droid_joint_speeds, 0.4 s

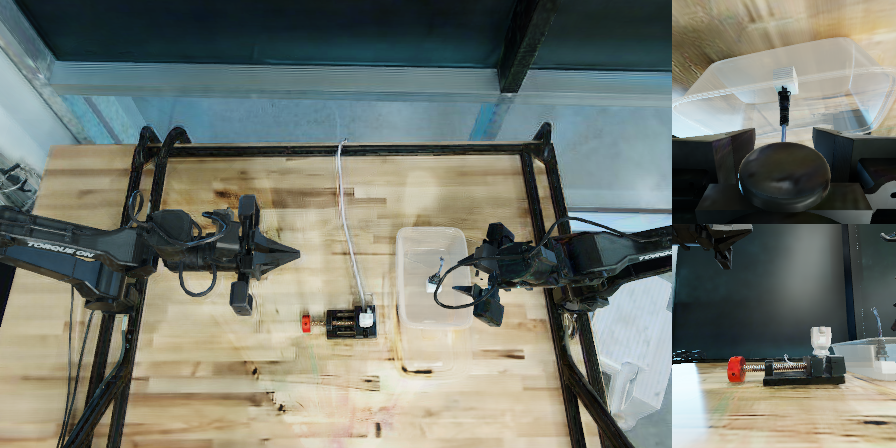R joints 5 42 18 -24 15 15, 232 -23 96, 67 -19 -72, 27 96 0, 50. Camera 469 297 1031, 1 -42 -91, -100 0 -1

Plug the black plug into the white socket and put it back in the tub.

[-0.16, 0.43, -0.08, 0.54, -0.11, -0.12, 0.38]
